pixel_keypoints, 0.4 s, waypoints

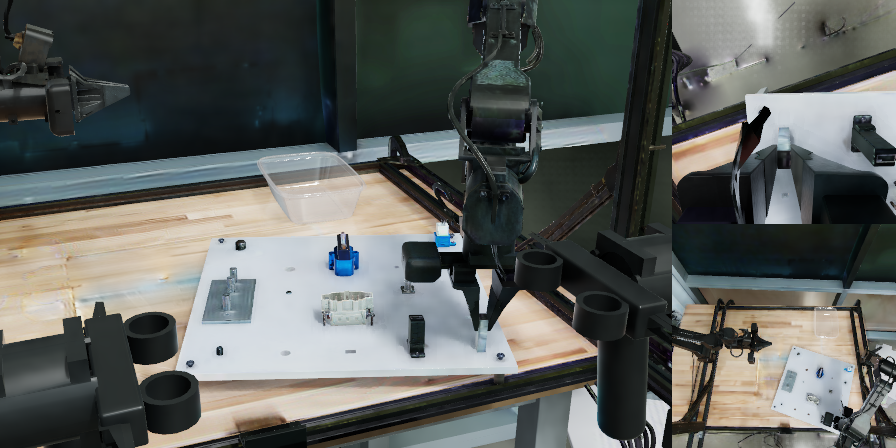R 167 111 945, -1 93 38, -100 0 -1, 10. Camera 532, -1 -92 -38

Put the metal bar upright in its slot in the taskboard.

R650504498652649499635649499
